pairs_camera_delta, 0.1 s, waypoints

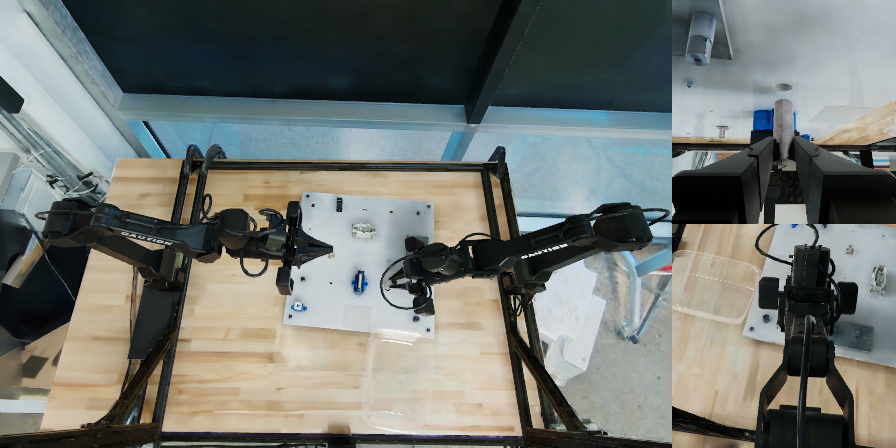R 145 147 987, -75 30 59, 4 91 -41, 16. Camera 1039, 0 -42 -91

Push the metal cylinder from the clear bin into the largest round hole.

position x=+1 y=+5 z=+10 rotation rx=+0.1 ry=+0.3 rz=+0.0 grip=-16
